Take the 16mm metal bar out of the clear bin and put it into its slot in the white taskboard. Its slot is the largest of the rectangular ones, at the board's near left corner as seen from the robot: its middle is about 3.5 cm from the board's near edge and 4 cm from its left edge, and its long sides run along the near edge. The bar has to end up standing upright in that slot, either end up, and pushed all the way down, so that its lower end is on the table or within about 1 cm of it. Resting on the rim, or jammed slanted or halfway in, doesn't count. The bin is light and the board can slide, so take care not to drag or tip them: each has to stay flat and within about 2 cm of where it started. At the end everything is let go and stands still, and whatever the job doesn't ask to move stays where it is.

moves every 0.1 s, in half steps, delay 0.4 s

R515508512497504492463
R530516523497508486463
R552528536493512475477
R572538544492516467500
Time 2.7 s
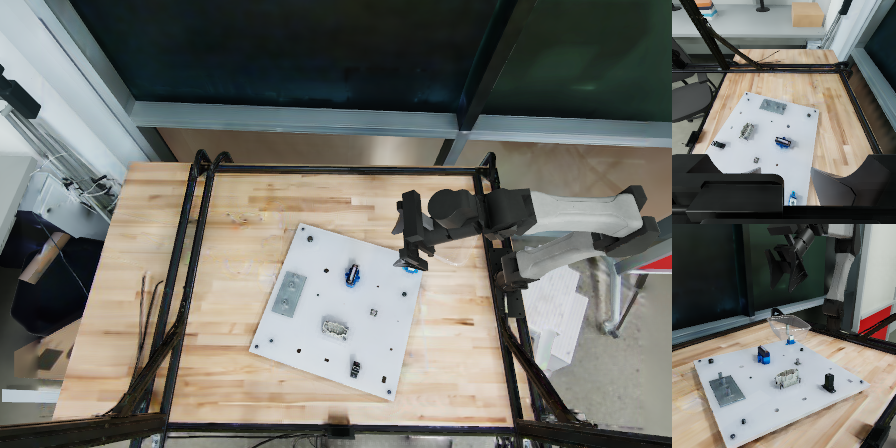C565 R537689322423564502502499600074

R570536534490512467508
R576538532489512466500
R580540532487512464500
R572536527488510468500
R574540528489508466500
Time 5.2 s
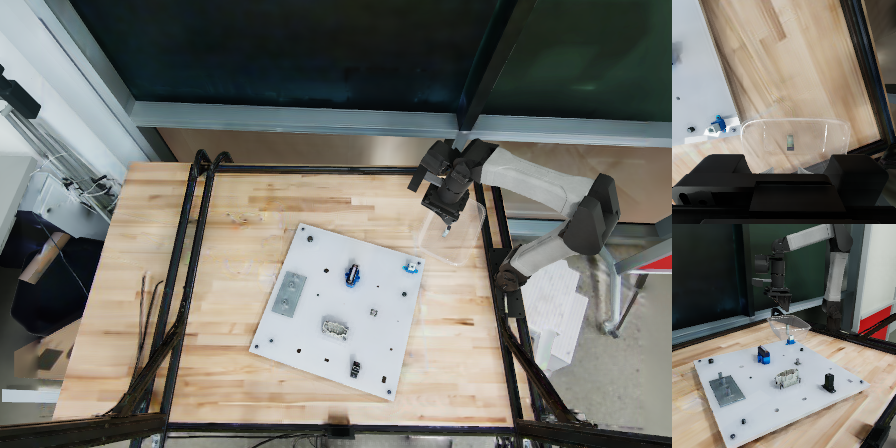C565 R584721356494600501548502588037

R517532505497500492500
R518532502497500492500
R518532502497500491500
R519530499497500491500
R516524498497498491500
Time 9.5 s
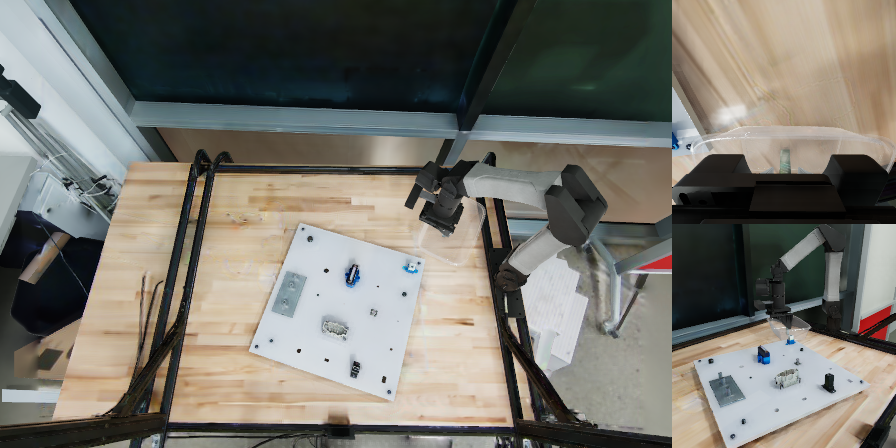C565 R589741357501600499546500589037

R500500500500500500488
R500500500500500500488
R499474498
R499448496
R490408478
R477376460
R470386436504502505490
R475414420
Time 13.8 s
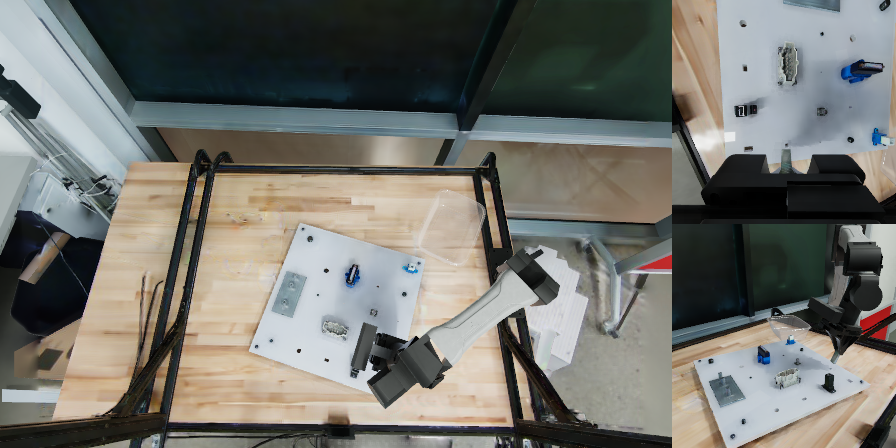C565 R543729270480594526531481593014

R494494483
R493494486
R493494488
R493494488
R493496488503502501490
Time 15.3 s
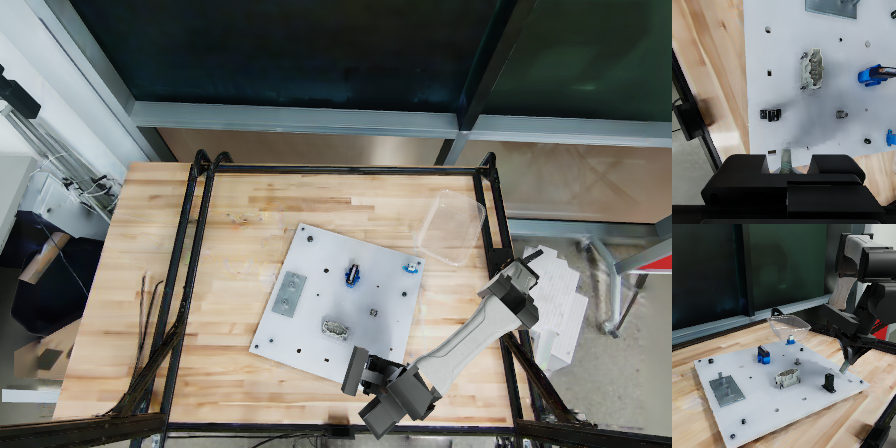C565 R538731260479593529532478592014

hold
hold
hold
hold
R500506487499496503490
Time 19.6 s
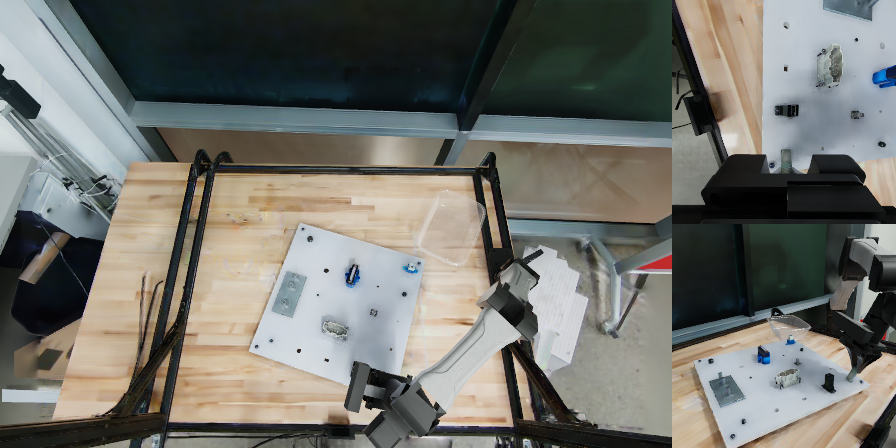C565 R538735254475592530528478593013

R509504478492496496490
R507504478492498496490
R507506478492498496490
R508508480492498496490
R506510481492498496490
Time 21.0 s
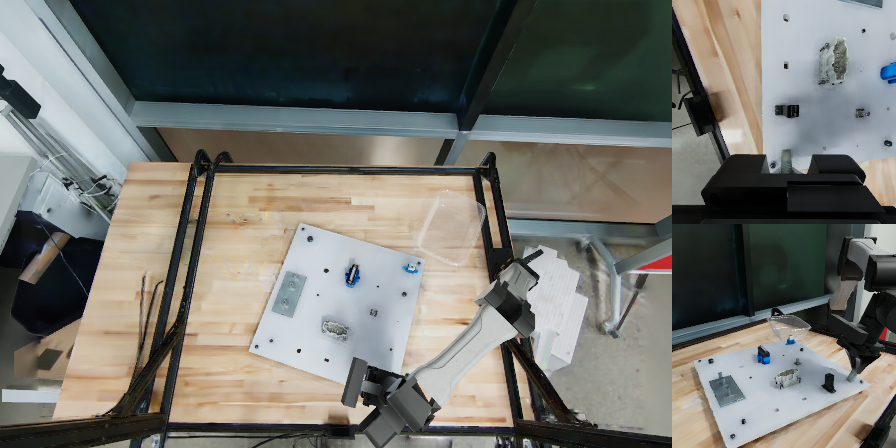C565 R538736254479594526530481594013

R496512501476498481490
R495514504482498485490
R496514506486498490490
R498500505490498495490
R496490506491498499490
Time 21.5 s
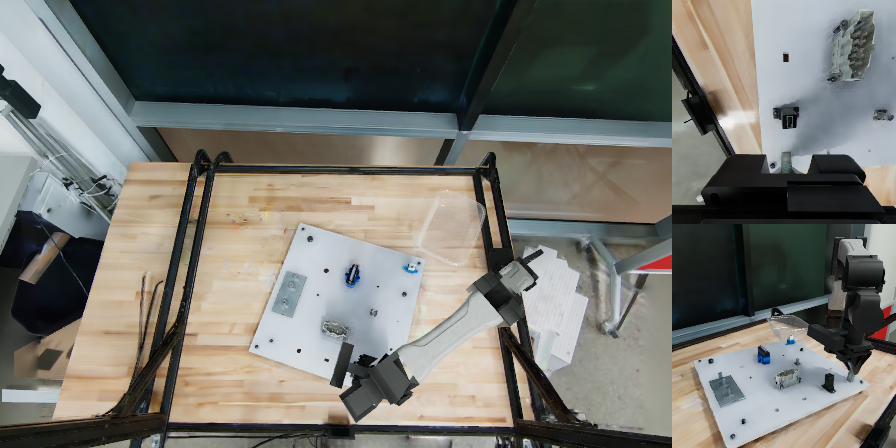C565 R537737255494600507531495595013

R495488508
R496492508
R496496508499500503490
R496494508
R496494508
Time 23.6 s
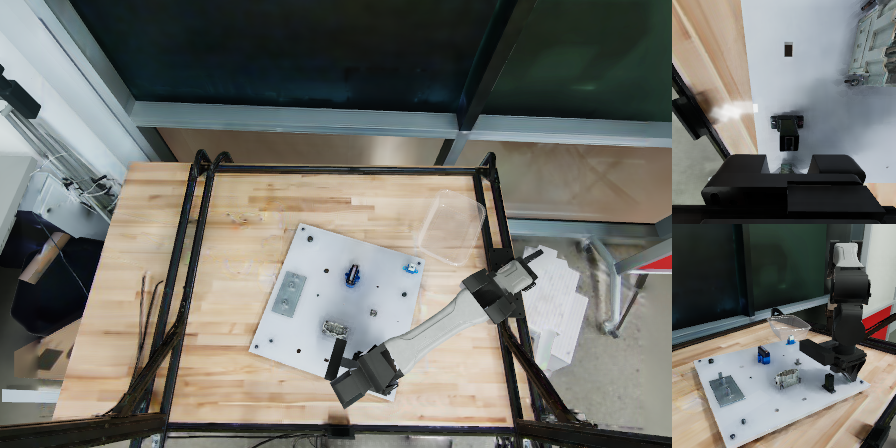C565 R536742255501600499530501595013

hold
hold
R501492504
R502486506
R503474509
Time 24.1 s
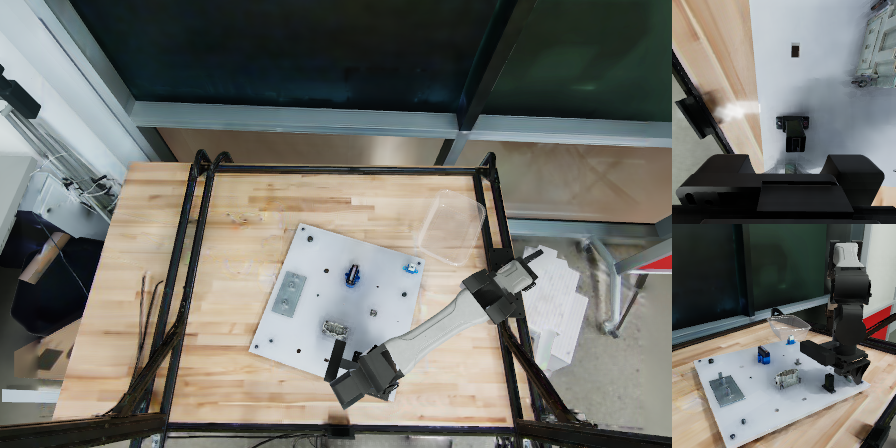C565 R536742254500600497529503596032

R503460514
R510434520
R515410524
R537386542
R558366558
R555380556
R551404556
R543438552506500498500
R546460555511500494500
R538460552509500497500
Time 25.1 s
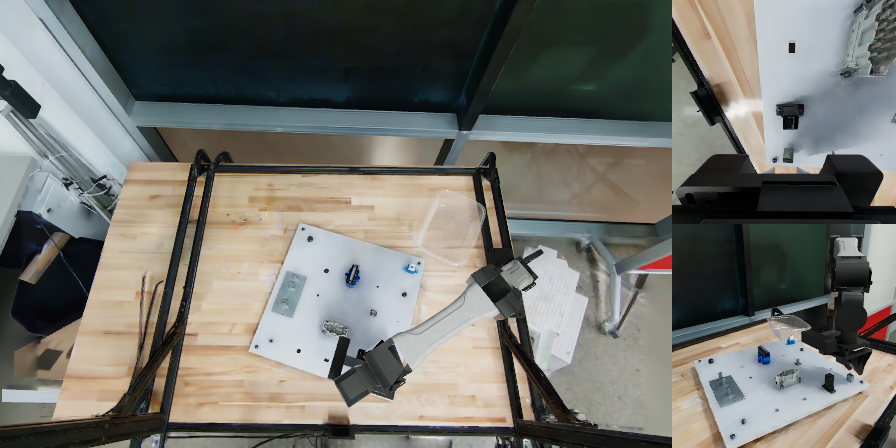C565 R538736254500600494529506595032

R528450547506500500500
R526444546
R526444546
R527448545
R524452542
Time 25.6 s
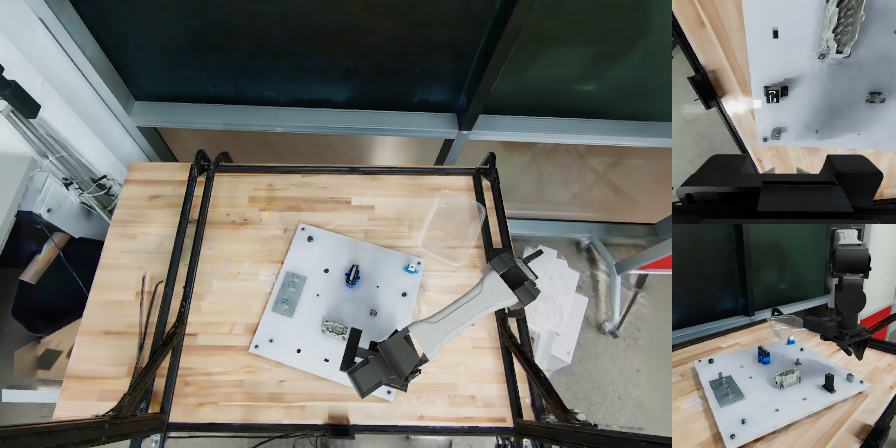C565 R545729258502600494529505596032

R518454538
R515456535
R512458534
R512458534
R513458536
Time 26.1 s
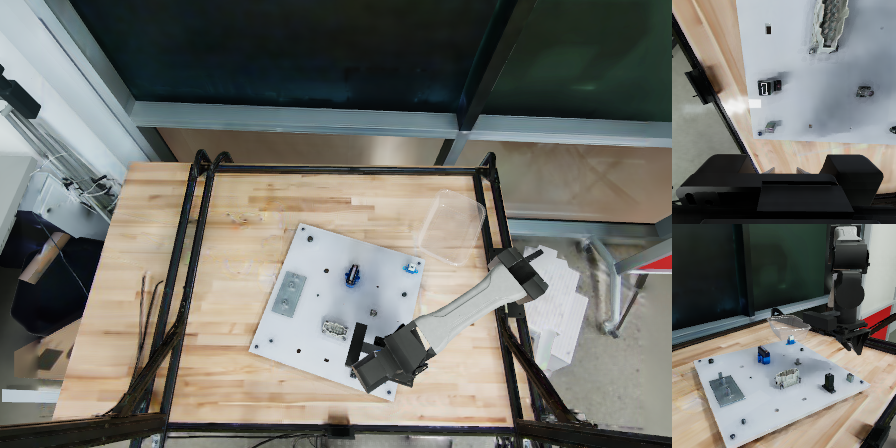C565 R547727260501600494529505596032

R514460533
R516472526506500500500
R515490518508500497500
R510504509505500496500
R506508504
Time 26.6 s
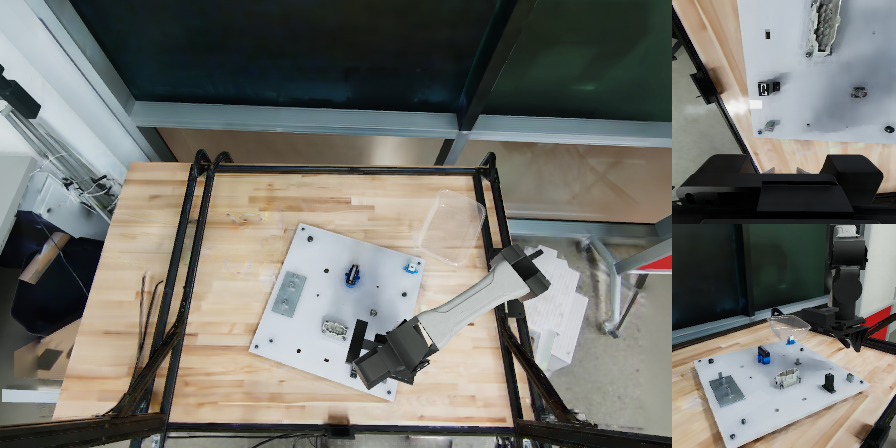C565 R547725261500600493529506596032

R502508499
R497504499
R497504497
R497504497
R497504497
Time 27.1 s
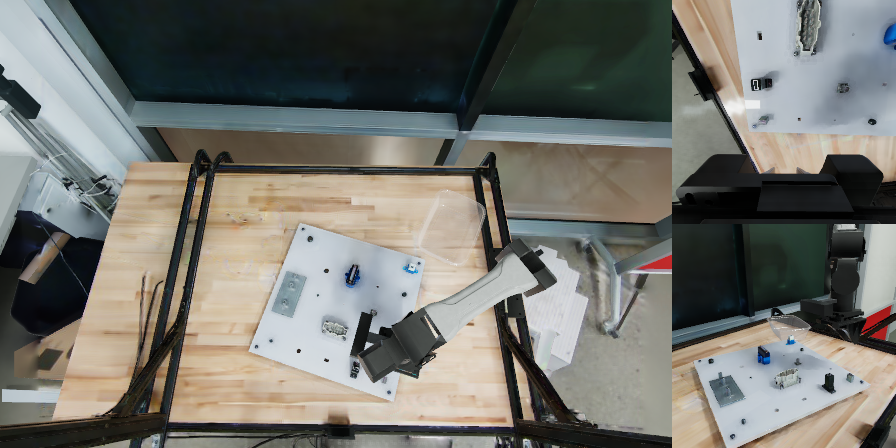C565 R549721264500600495529505596032

R497504497
R497504497
R497504497
R497504497
R497504497
R497504499
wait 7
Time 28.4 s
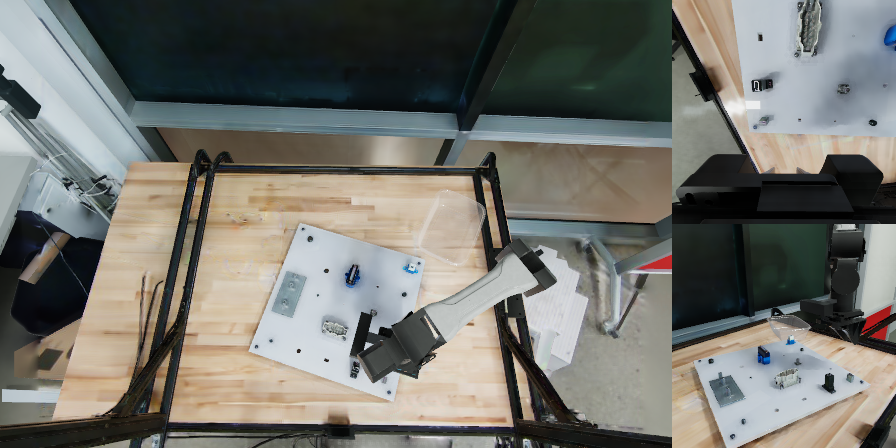C565 R549721264500600495529505596032

hold
hold
hold
hold
hold
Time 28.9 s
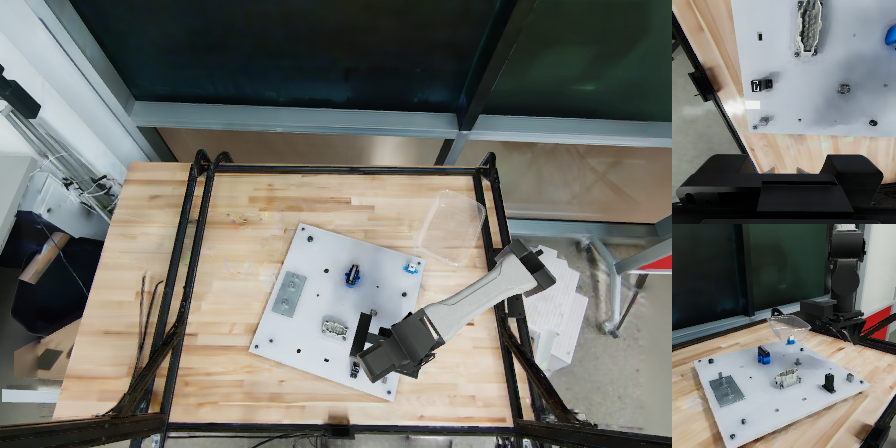C565 R549721264500600495529505596032

hold
hold
hold
hold
hold
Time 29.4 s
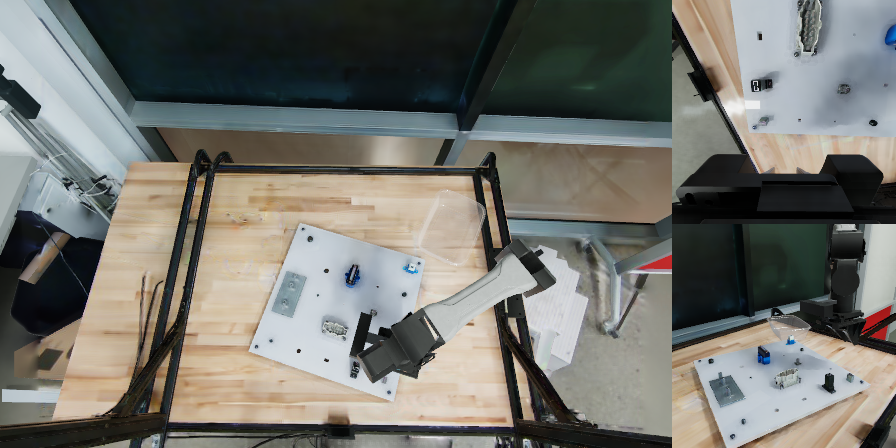C565 R549721264500600495529505596032

hold
hold
hold
hold
hold
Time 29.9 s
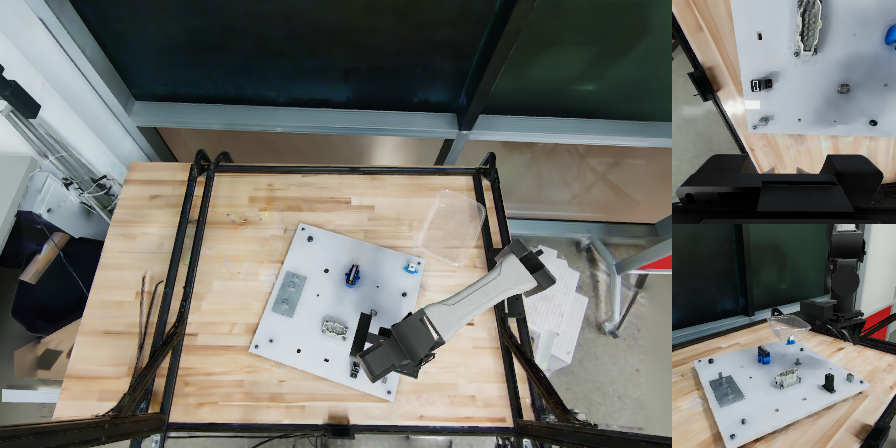C565 R549721264500600495529505596032

done
